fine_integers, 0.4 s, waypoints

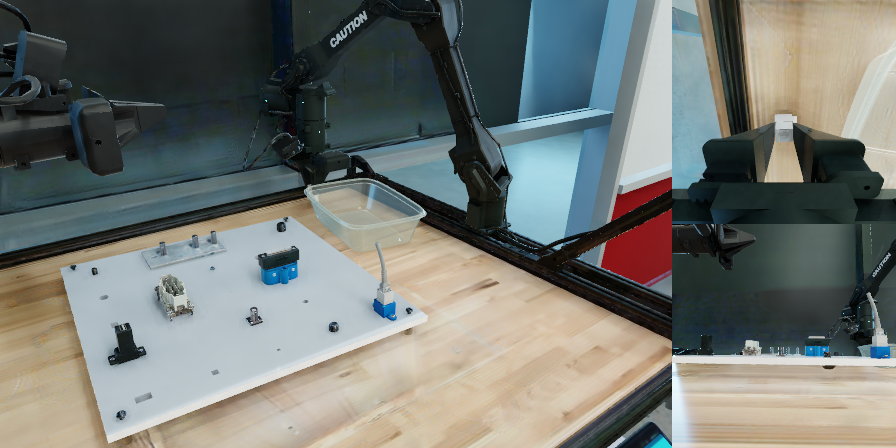R 155 -320 36, 0 0 -100, -1 100 0, 18. Camera 699 557 402, -52 -76 -40, -83 56 0
15511,-31988,3574,-145,31373,34,1828

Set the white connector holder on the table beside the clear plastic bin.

15493,-31956,2674,-126,31373,-32,0
